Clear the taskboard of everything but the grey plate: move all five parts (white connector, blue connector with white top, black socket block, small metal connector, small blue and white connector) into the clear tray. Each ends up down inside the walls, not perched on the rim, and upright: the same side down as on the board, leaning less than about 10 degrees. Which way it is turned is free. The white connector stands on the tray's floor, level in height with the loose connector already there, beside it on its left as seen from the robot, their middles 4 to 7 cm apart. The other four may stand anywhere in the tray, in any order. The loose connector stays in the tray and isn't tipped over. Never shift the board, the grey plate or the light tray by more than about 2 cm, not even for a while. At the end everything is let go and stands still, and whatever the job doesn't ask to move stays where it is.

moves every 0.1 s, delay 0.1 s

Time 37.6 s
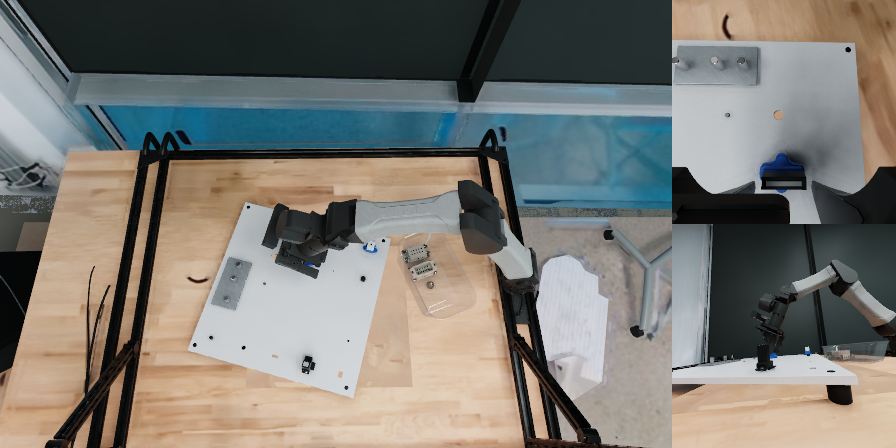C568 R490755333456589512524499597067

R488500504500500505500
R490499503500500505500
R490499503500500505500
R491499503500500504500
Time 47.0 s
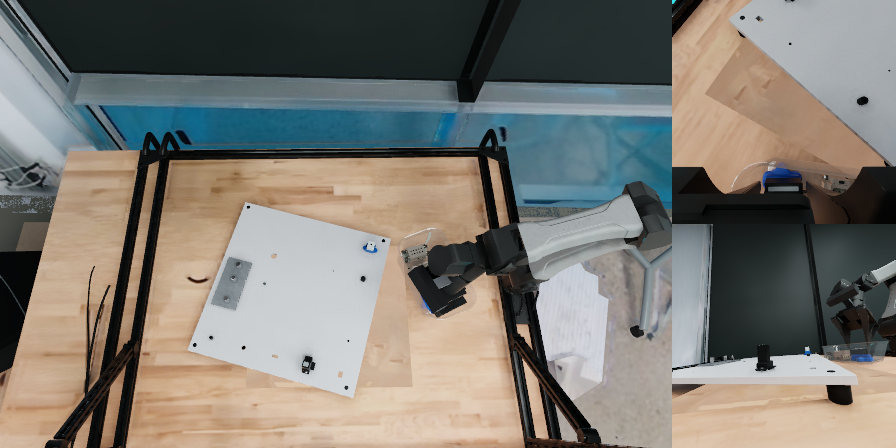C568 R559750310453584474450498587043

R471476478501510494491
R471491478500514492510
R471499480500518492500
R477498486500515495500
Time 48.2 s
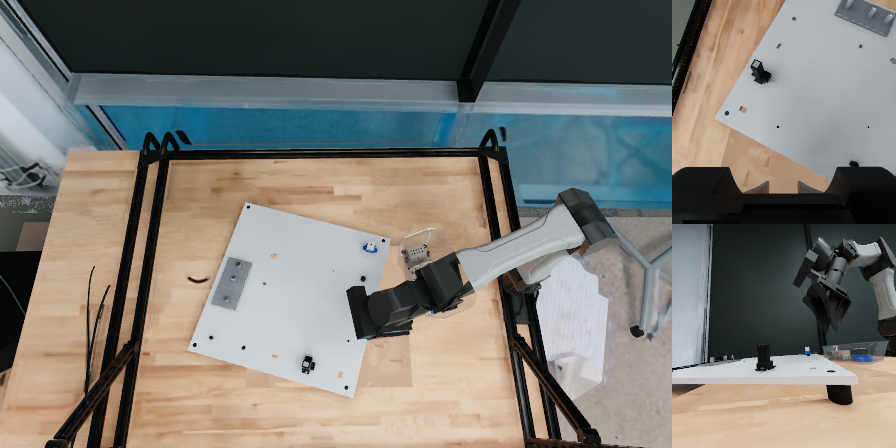C568 R527742291451587491481500598034

R476503482500515496500
R476504483501516494500
R469504479501517494500
R477505482501514494500
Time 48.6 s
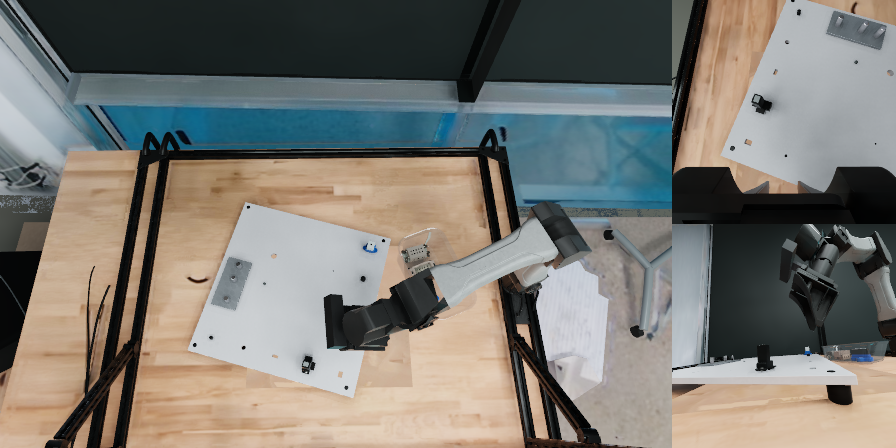C568 R515741284450587496494501600034

R480507483501514494500
R482507484501515493500
R478507483501515493500
R482509485502514493500
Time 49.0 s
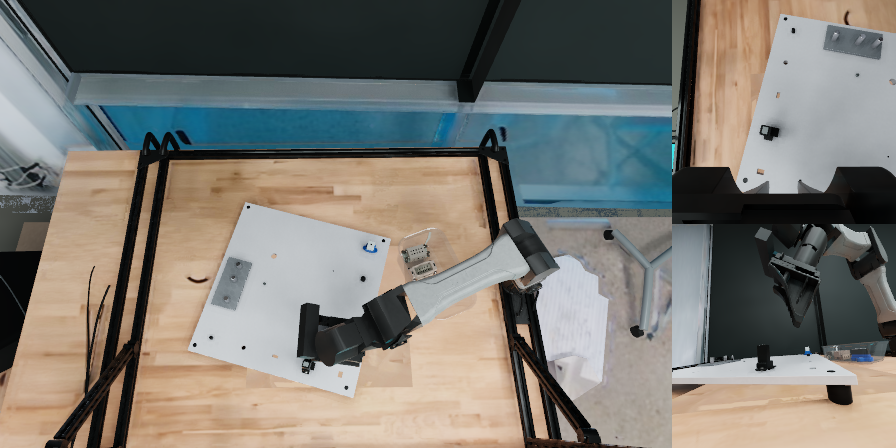C568 R505740278450587501506502600034

R494511491502510492500
R499511494503509492500
R500512495503508492500
R497511493502507493500
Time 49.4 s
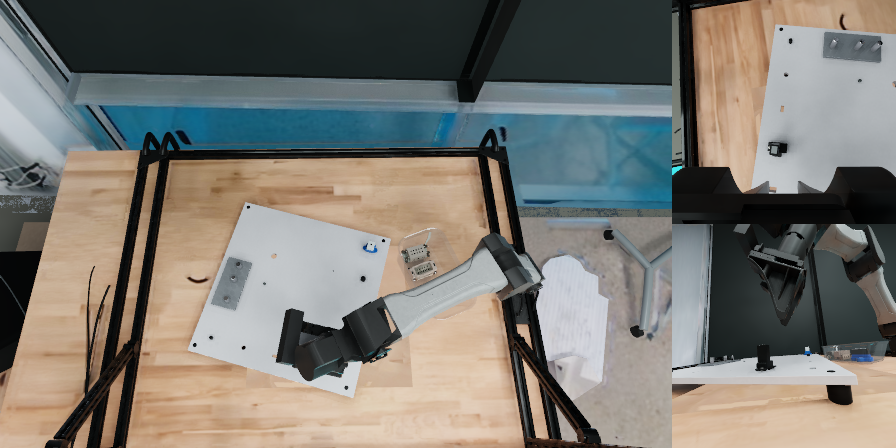C568 R500740275451587505513502599034

R499512493502506493500
R502513495502506493500
R502513495502505493500
R502513495502505493500
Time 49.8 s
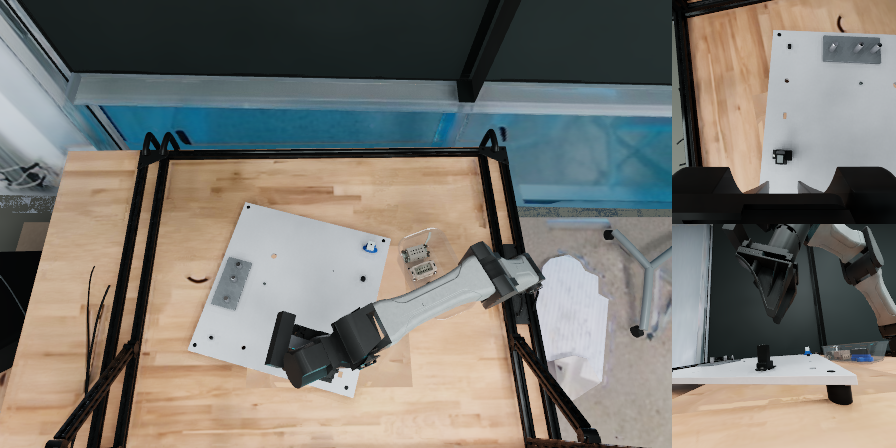C568 R497740273452588507518502598034

R501513494502505494500
R504514496502504494500
R507514497503503494500
R508514498503502494500
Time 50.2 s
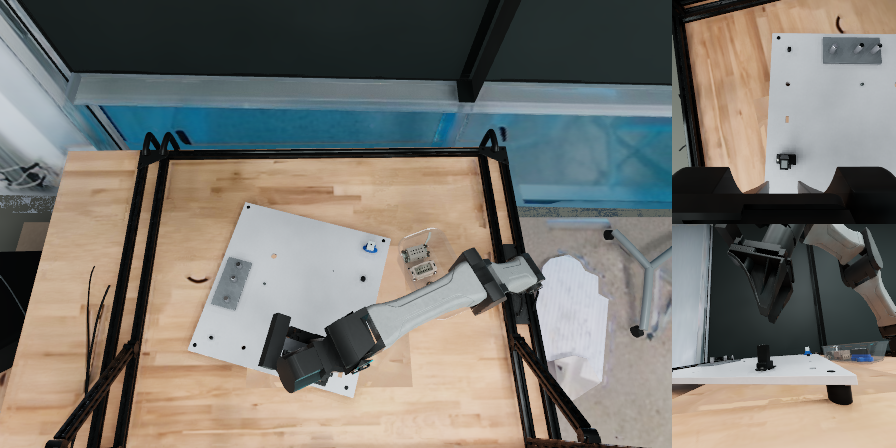C568 R495740272453588508521502598034

R507513498502502494500
R506513498502502495500
R506513498502502495500
R506512499502501495500
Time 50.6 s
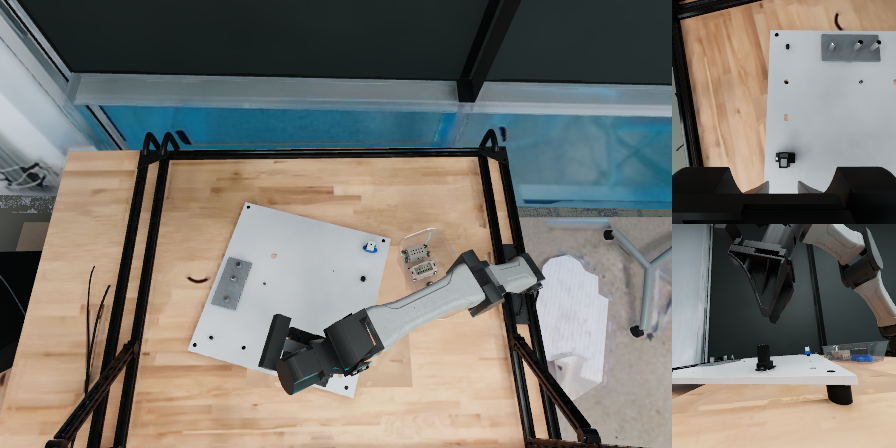C568 R495741272455589510522501597034

R505508499501501497500
R502502500
hold
R499498500
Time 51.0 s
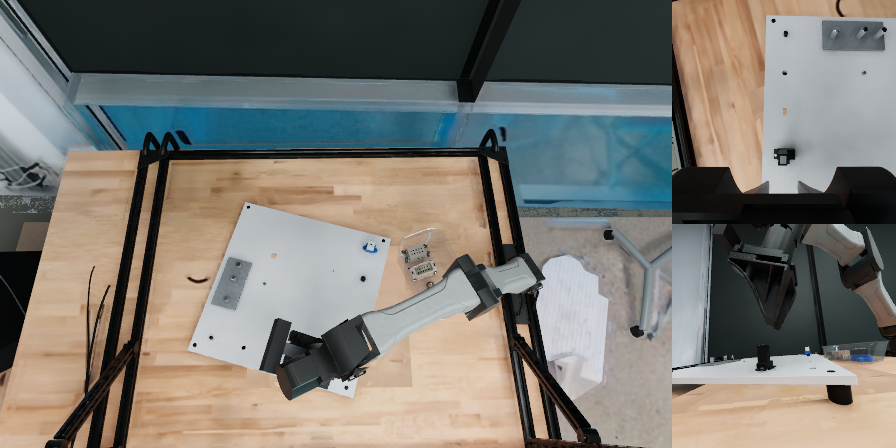C568 R497743271458590511523499597034

R499498500
R499498500
R499498500
R499498500
R499498500
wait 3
R497503501
R495508501500498500500
R491515502
R489521501
R487526501500497500500
R488529502500497499500
R489530504500497499500
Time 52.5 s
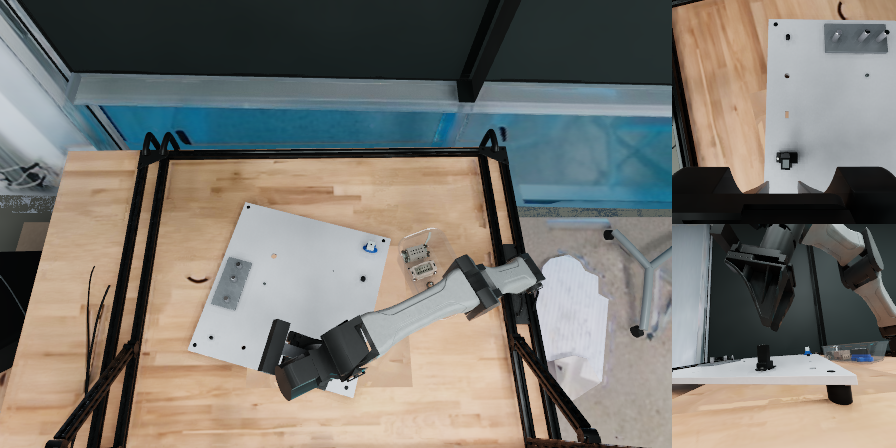C568 R495745271456589511523500597034

R490528504500497499500
R491525502500497499500
R490521500499497499500
R490522500499497499500
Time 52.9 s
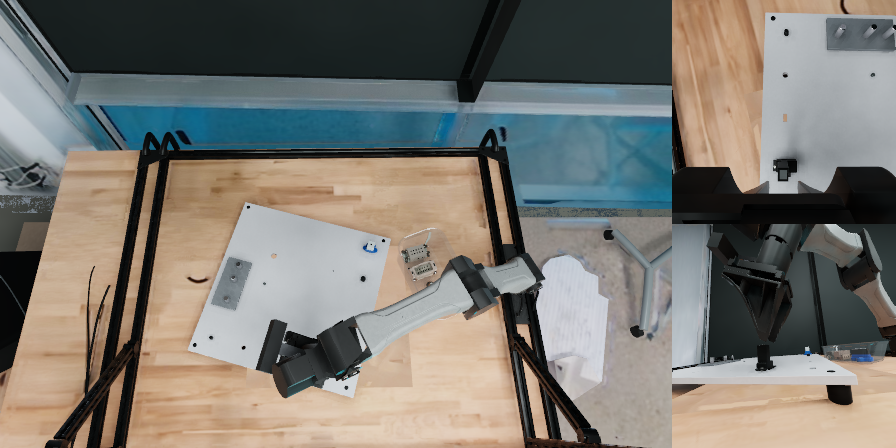C568 R494749272457589511523499597034

R492521501500497499500
R493518501499497499500
R493517501499497499500
R495517501499497498500
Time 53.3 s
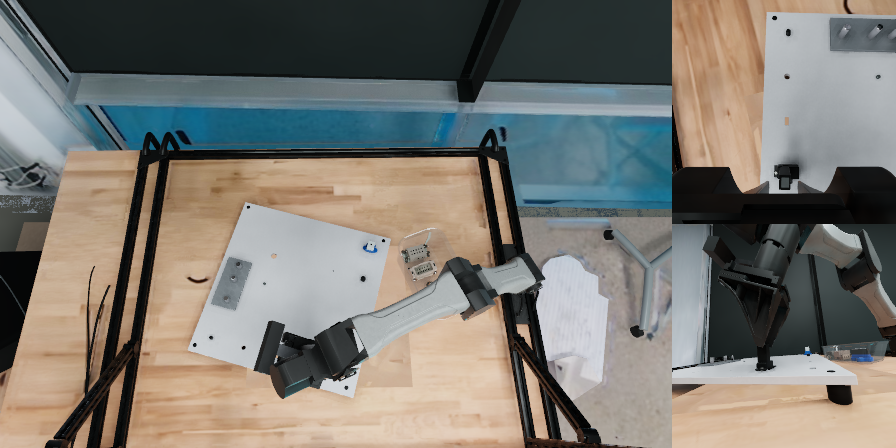C568 R492751272456589511522499597034

R496517501500498498500
R497517501500498498500
R497516500500497498500
R497515500499497498500
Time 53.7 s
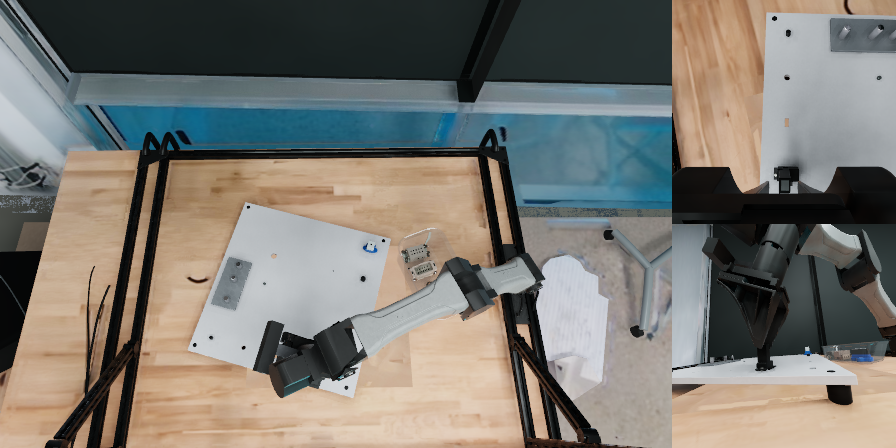C568 R492751272456589511522499597034

R497515500499498498500
R498514501499498498500
R500511501
R501506500
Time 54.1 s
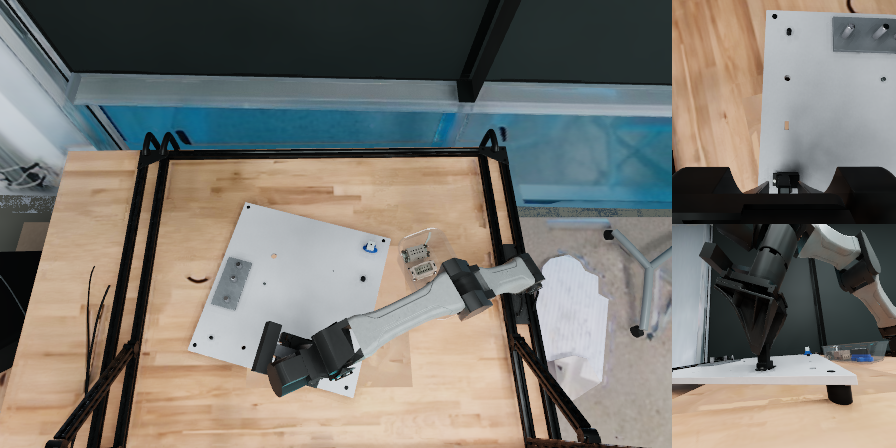C568 R491755273457590511521498598034

R500501498
R500499497
R500499498
hold
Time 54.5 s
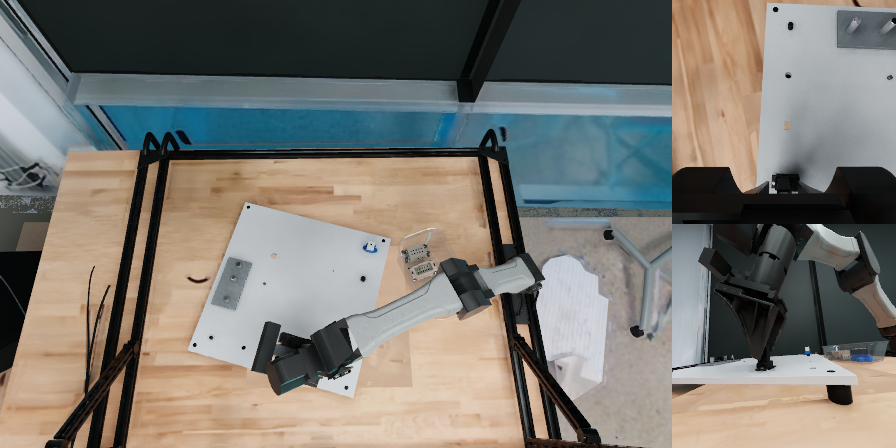C568 R491755273457590510521499598034

hold
R501499500501500500473
R501499500500500500473
R501499499500500500486
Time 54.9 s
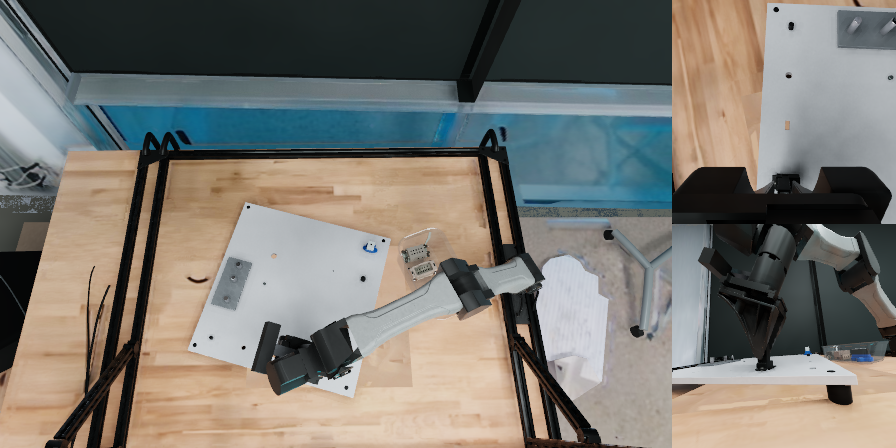C568 R491755272457590510520499598011

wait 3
R501494501
R502489502
R510475507500498499490
R518462511500496499490
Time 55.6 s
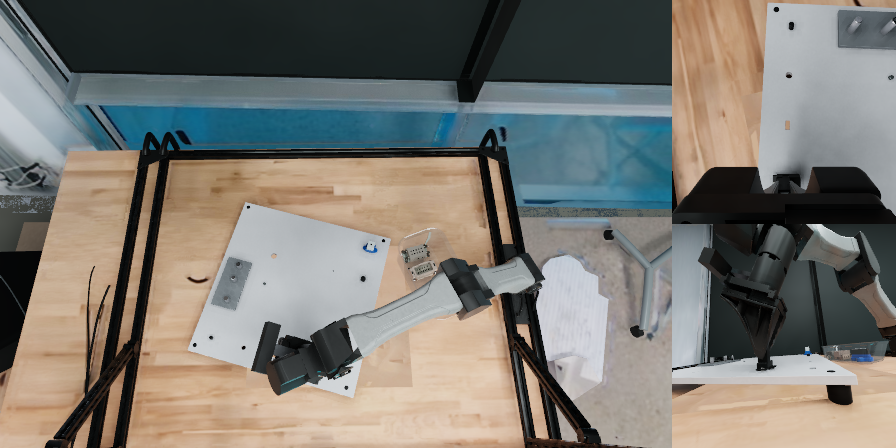C568 R491755272457590510520499598011

R529455518500494499490
R538450524499492500490
R537447525498492503490
R532455524497491505490
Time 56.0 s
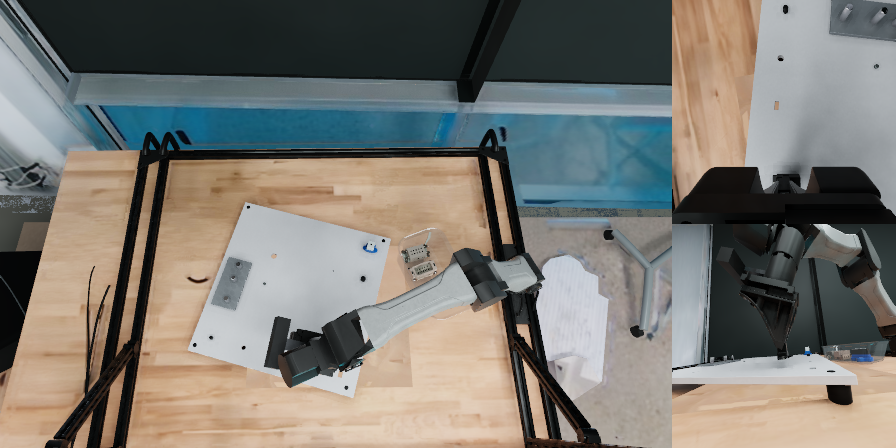C568 R501751277462592509515496599011

R529466522497490507490
R530477522497489506490
R520480515497491506490
R517479514496491508490
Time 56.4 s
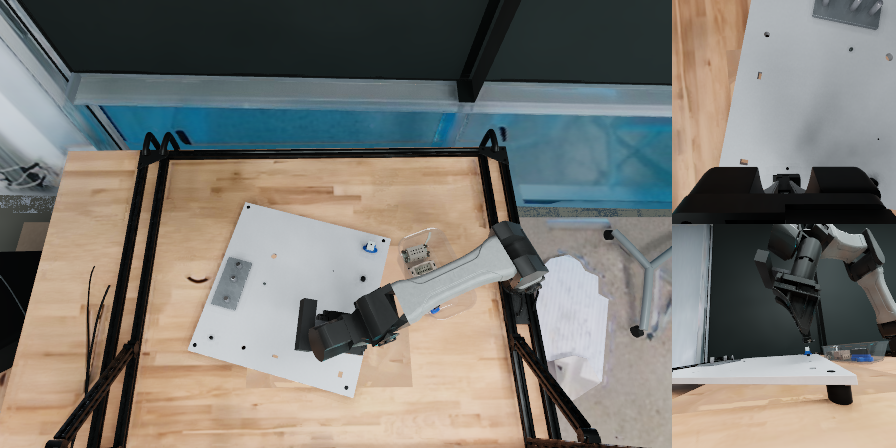C568 R515745286464593505505496600011

R518479515496491509490
R528480520496490508490
R520479516496492507490
R519480516496491508490
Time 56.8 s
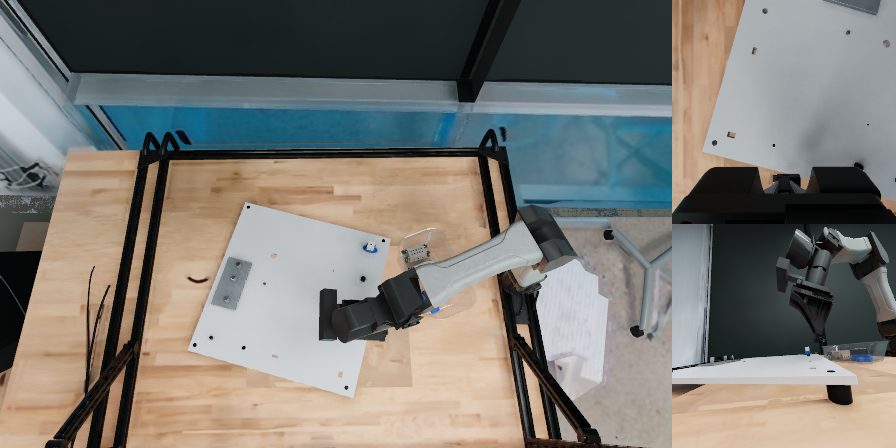C568 R524745291463593501498498600011

R521482516496490508490
R531486521497489506490
R523484516498491506490
R521484515498491507490
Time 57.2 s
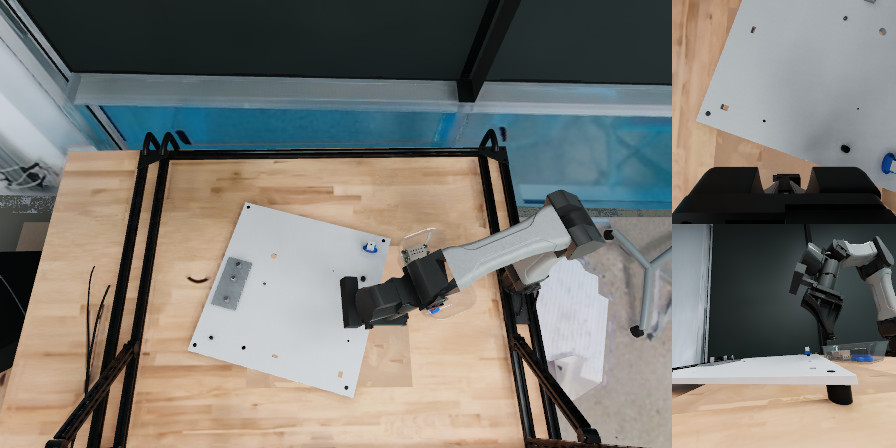C568 R533744298462593496489500599011

R524486516497490506490
R533489521498489505490
R526488518498491505490
R527489517498491505490
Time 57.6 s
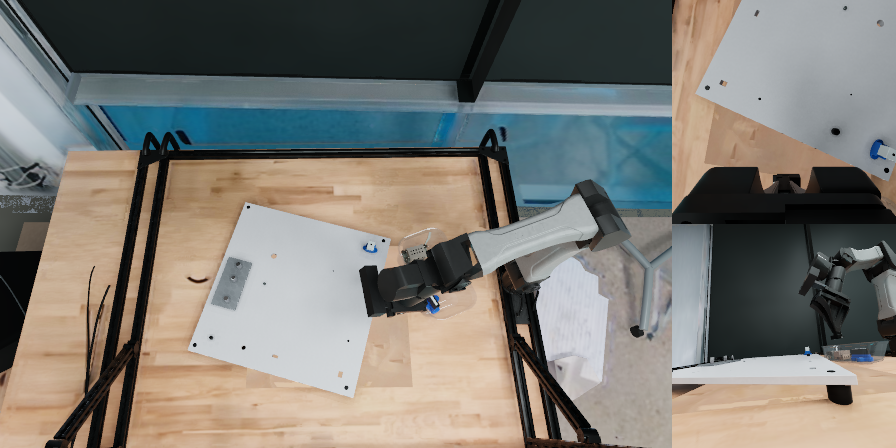C568 R542742303461592492481501598011

R531491518499490504490
R539494522499489503490
R531493517499490502490
R534494517500490501490
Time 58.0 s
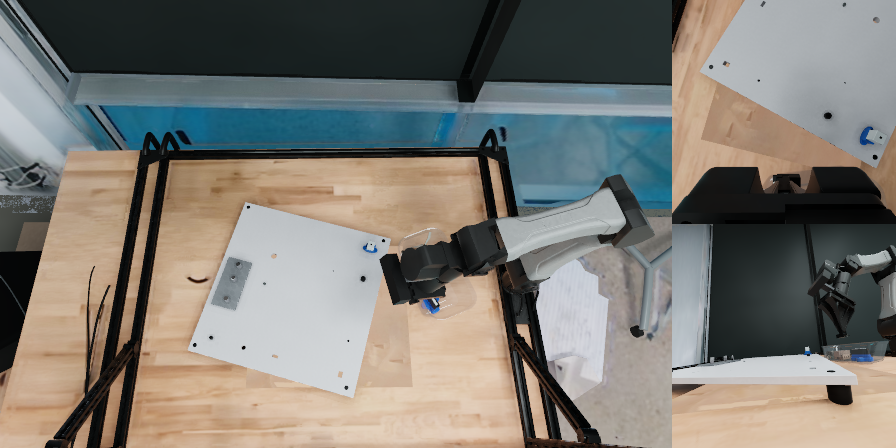C568 R550741309458590487474502596011

R538498518500490500490
R546501522500490499490
R547505522500491499490
R545510520501491499490
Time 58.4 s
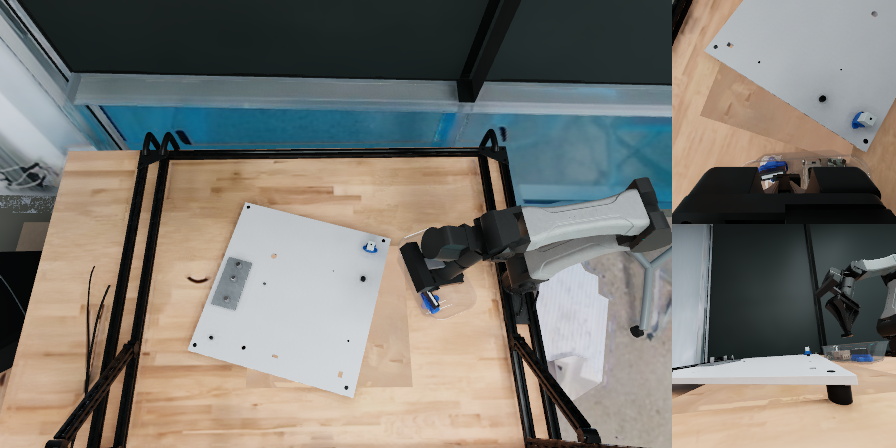C568 R559741316457589484467501594011

R536521513501492498490
R527528507500494497490
R516530502500495498490
R506525501500497501490
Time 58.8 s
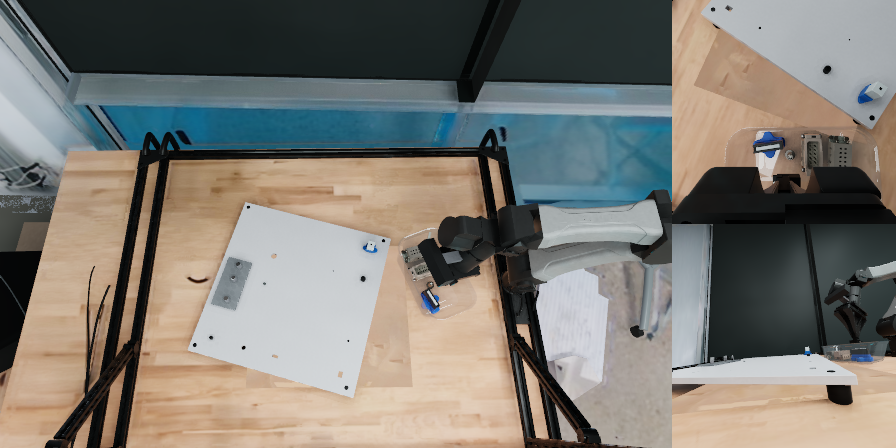C568 R570748321461590482462503593011

R496516500500498505490
R490510501500499507490
R489508501500500507490
R491507501500500507490
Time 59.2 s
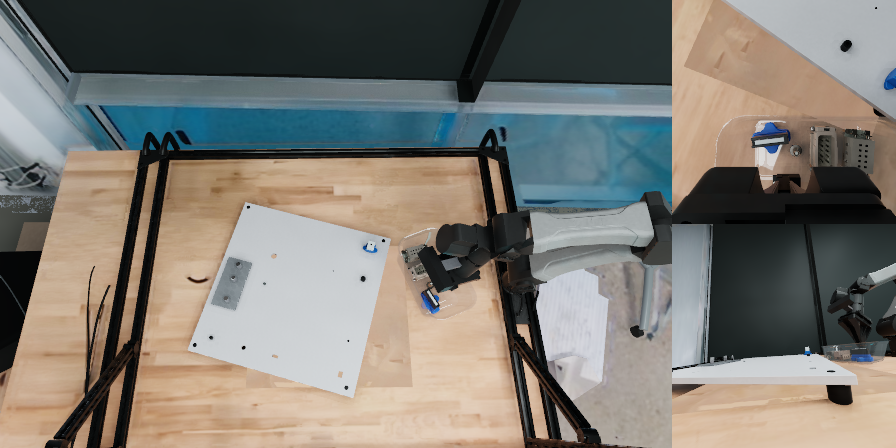C568 R572756320464591481461504592011

R492507501500500505490
R493506502501501505490
R493505503502501504490
R495506504502501504490
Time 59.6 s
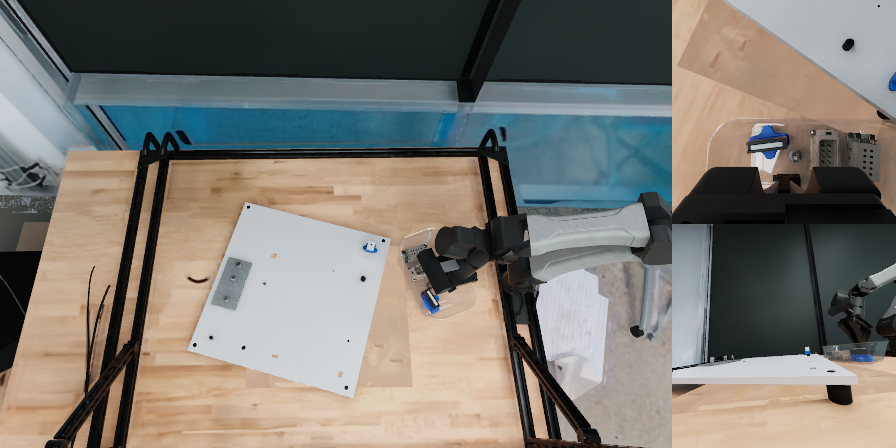C568 R572759320462591481460503592011

R496506504503502503490
R496503504503502503490
R496500504503502503490
R495499504503502503490
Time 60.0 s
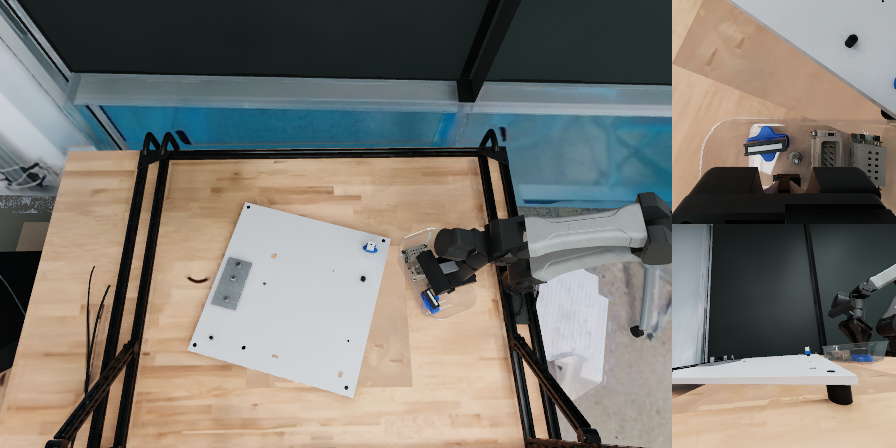C568 R571761320462590481460503592011

R497499504502502502490
R497499504502502502490
R498499504502502501490
R499500503
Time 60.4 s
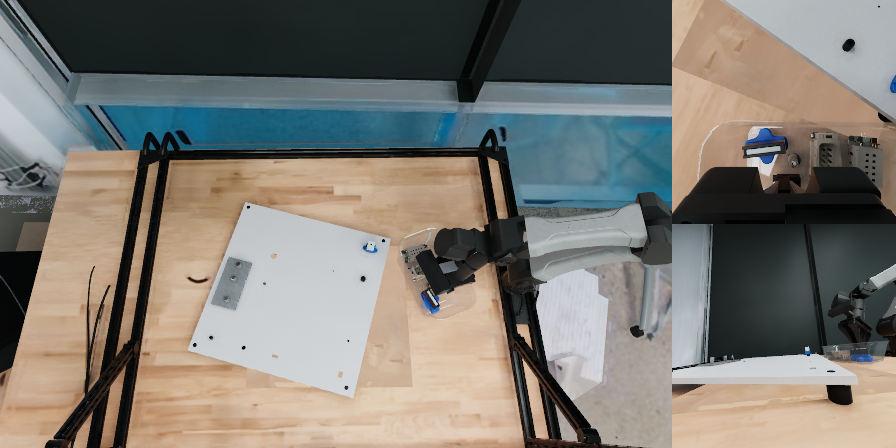C568 R571761321460590482461501592011

R500500502
hold
hold
hold
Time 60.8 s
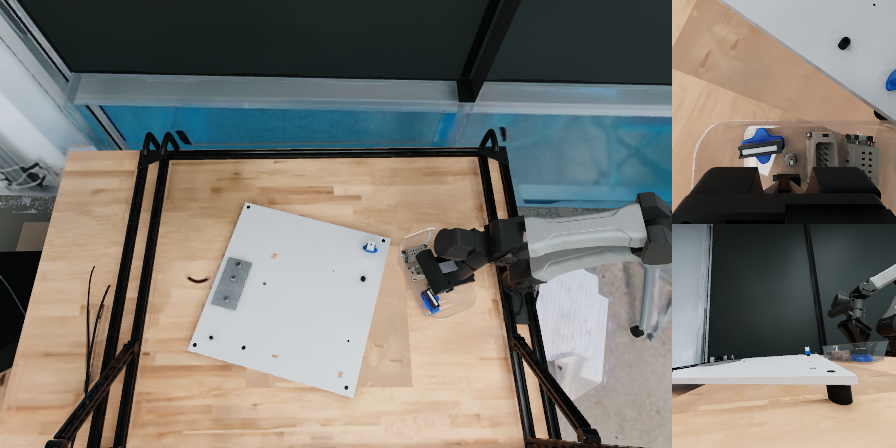C568 R571761321460590483462500592011

hold
R499499500500500501514
R500499500500500501511
R500499500500500500510
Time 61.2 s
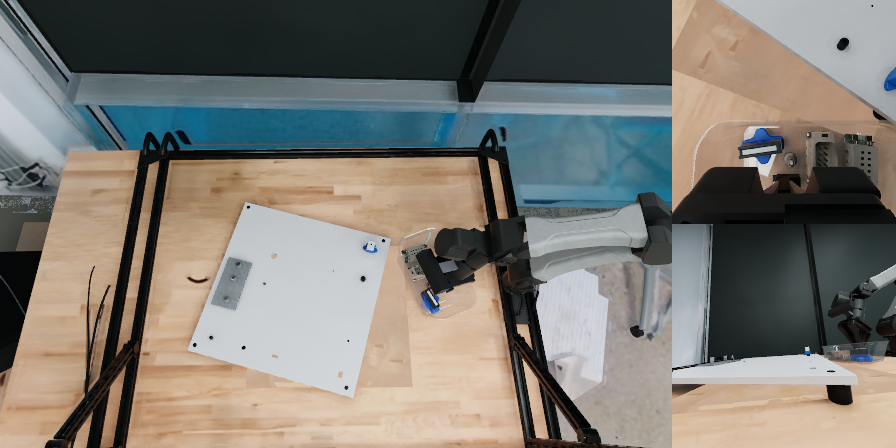C568 R570761321459590483462500592026

R500500500500499500495
hold
hold
hold
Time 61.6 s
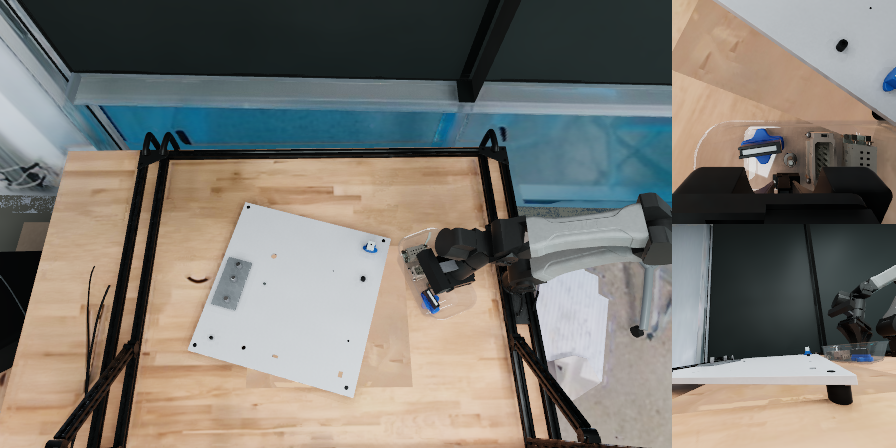C568 R570761321459590483462500592021

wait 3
R502494500
R503488501
R501473504
R499457506
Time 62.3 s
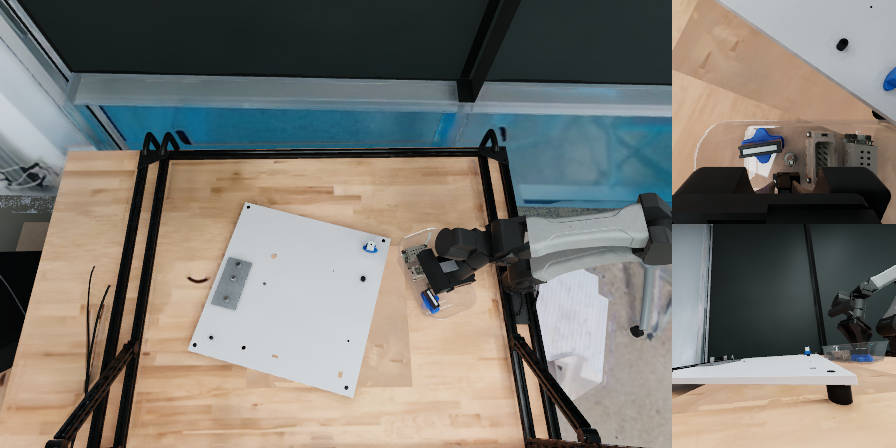C568 R571760322460590483462500592021

R484450512500503501517
R476454515500506500517
R472473517499511496507
R470487517499515494500
